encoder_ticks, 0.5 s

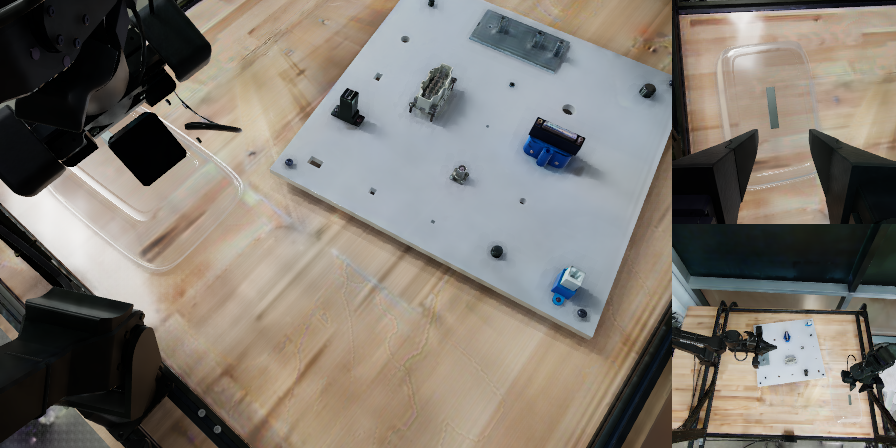R joints 29 55 44 -55 -20 128, 160 157 160, 16 49 -86, 99 -12 12, 39. Camera 53 -202 551, 35 29 -89, 65 -76 1
2375,2677,2550,1423,1819,3503,39

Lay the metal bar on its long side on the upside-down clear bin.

done
